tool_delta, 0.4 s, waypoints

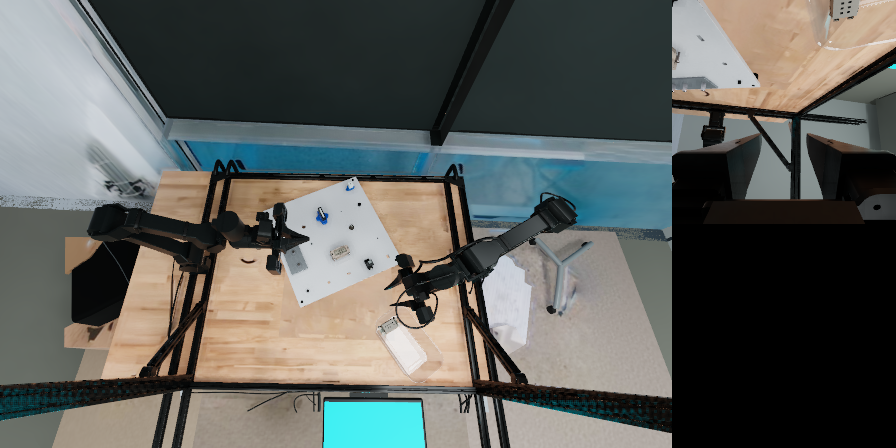R 162 860 175, -79 58 -20, 26 3 -96, 41. Camera 1051, 1 91 42, 100 -1 0

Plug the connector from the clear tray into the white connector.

R597562548482549486499
